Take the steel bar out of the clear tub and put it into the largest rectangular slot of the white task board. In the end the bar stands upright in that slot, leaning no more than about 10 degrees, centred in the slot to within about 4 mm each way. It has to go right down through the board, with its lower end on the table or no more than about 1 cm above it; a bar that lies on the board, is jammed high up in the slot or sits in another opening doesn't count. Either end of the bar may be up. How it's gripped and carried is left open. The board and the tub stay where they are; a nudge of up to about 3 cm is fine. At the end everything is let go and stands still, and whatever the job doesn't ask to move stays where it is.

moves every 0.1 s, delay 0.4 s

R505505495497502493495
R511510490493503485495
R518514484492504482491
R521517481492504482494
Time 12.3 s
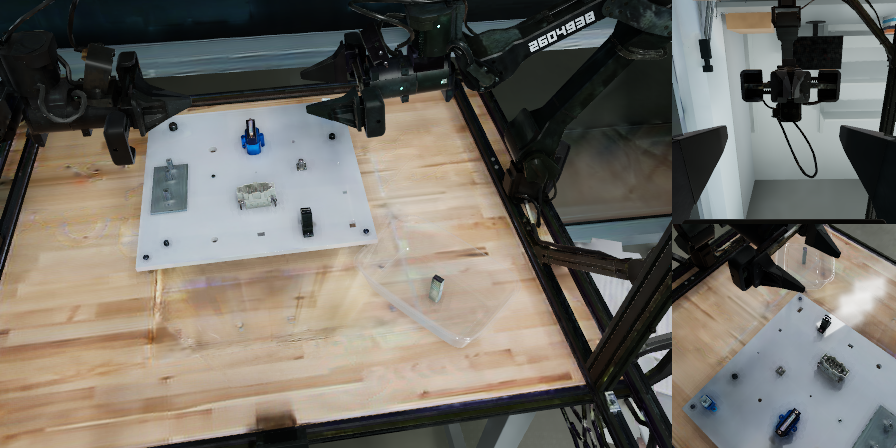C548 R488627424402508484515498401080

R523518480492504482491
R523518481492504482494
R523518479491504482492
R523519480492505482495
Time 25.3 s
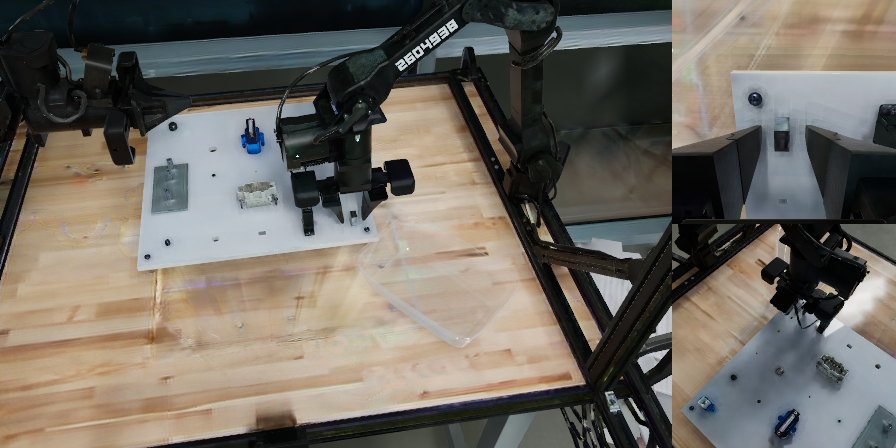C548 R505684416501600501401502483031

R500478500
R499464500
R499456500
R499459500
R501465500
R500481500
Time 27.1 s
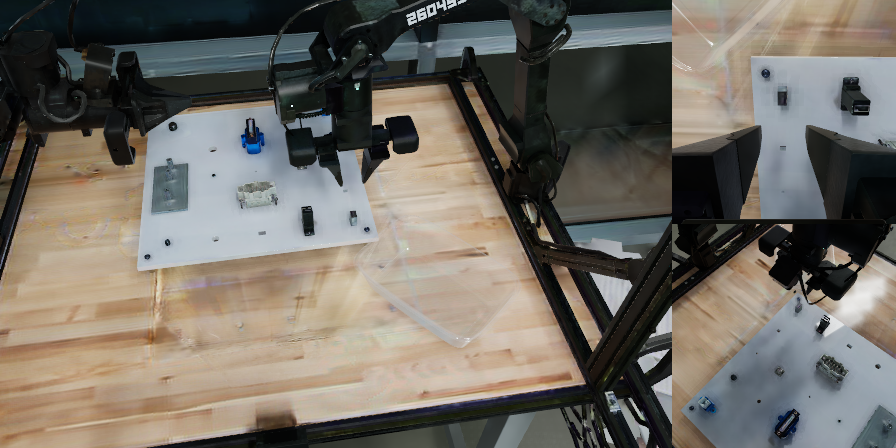C548 R504663415502600501401502483031

hold
hold
hold
hold
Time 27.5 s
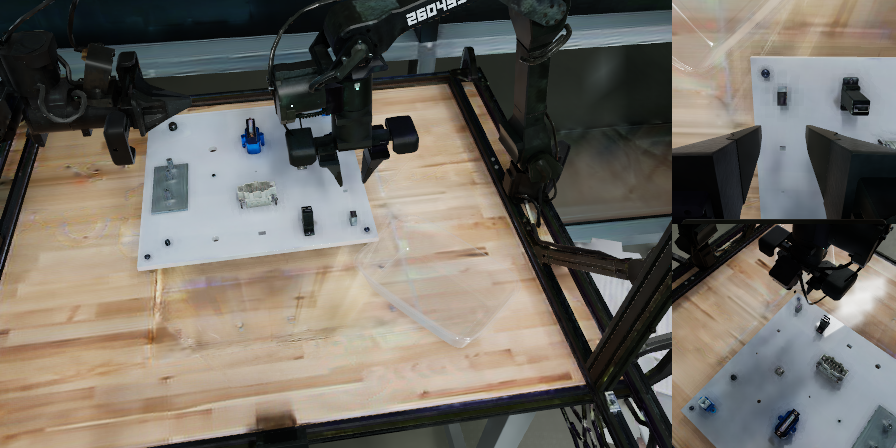C548 R504663415502600501401502483031

done
